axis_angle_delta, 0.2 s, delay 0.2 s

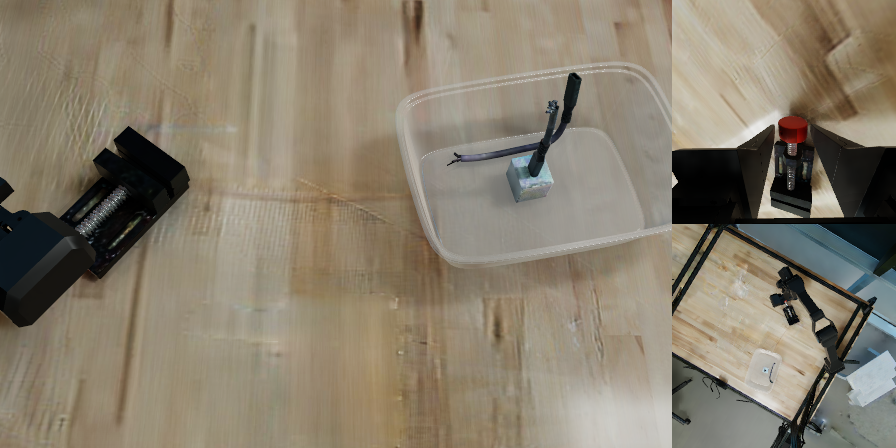R 387 -180 30, 15 20 -97, -59 -77 -25, 42. Camera 615 33 552, -46 1 -89, 0 100 2

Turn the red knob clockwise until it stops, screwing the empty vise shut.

position: 0.0 -0.1 0.1; rotation: 0.79 -0.61 0.04 9.6; gripper: 2.8
